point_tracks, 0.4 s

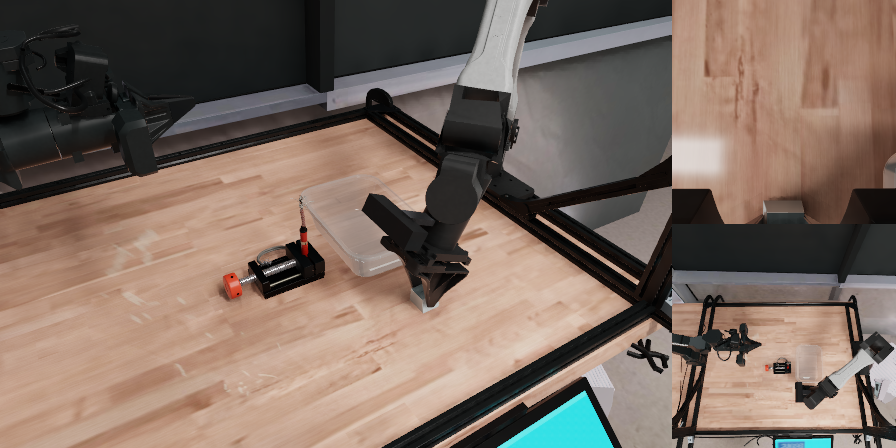R 129 99 755, -37 85 37, -50 -52 70, 27. Camera 541, 1 -81 -59
0: (466.2, 221.5, 0.711)
1: (437.5, 304.0, 0.738)
2: (417.1, 283.9, 0.771)

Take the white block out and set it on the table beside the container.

0: (465.8, 222.3, 0.711)
1: (430.3, 298.4, 0.748)
2: (421.8, 289.8, 0.762)
